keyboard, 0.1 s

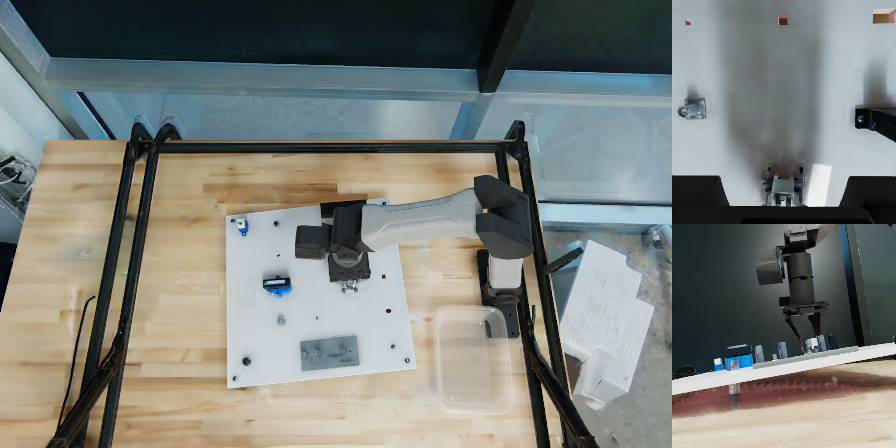R 34 1020 306, 1 98 18, 100 -3 8, 27. Camera 1086, 1 92 39, 100 -1 0

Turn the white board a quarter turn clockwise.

> x27
